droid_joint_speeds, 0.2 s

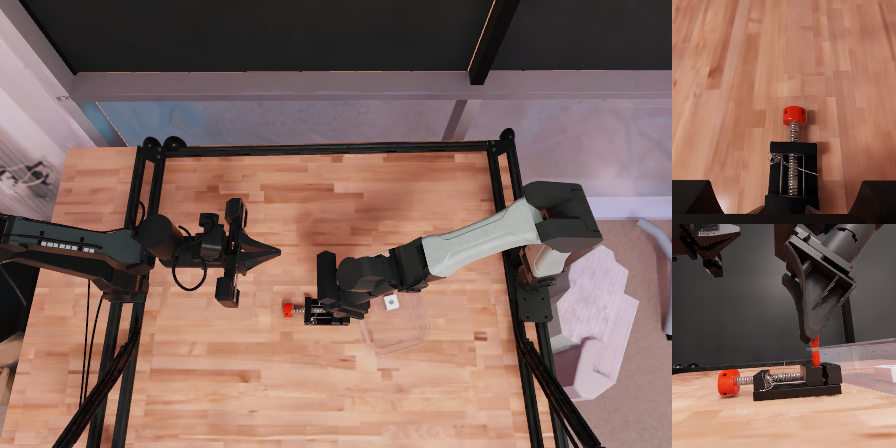R joints 9 103 62 -7 1 9, 429 72 75, 67 9 -74, 3 -100 -9, 35. Camera 443 304 1081, -1 -38 -92, -100 1 1

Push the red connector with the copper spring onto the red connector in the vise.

[0.00, -0.01, -0.02, 0.01, 0.00, 0.00, 0.54]
